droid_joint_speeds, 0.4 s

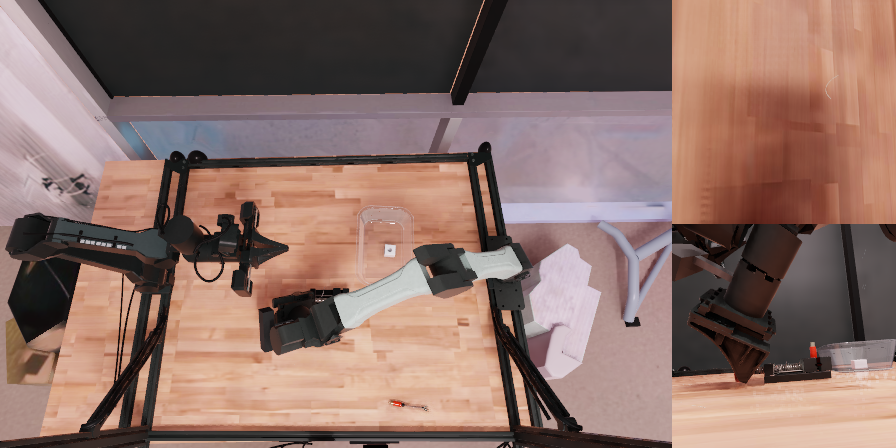R joints 19 144 117 -38 39 0, 533 71 25, 52 -48 -71, 1 -83 56, 41. Camera 441 312 1067, 0 -40 -92, -100 1 0

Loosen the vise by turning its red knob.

[-0.05, -0.07, -0.07, 0.05, -0.26, 0.04, 0.77]
